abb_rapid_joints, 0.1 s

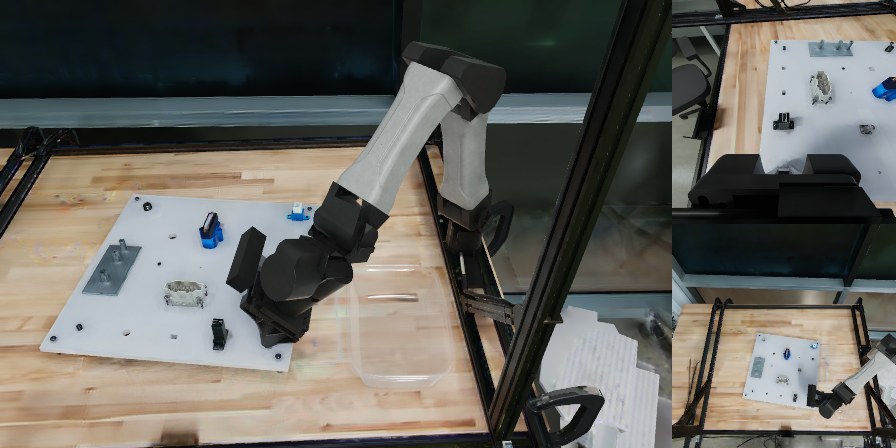R joints 42 104 62 -17 33 40, 342 220 45, 69 -10 -72, -14 -99 0, 14. Camera 260 744 727, -3 -75 -66, -100 4 0
MoveAbsJ [42.3,104.1,62.4,-16.6,32.5,40.5], vmax, fine, tool0;
g_MoveTo 13.8;

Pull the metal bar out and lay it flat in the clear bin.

MoveAbsJ [41.8,103.6,65.0,-19.4,32.3,40.0], vmax, fine, tool0;
g_MoveTo 9.8;
